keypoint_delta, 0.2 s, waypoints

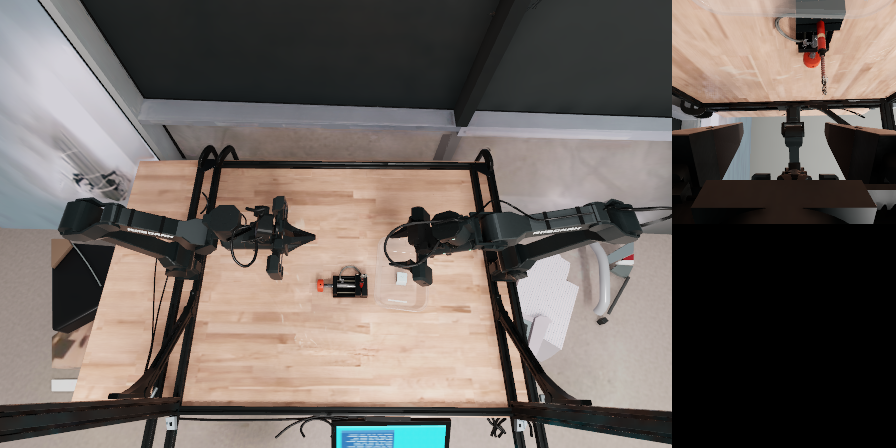R 150 847 317, -82 57 6, -7 -1 -100, 69. Camera 1042, 0 91 42, 100 -1 0

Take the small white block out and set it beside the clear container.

R507515500548550493544550507
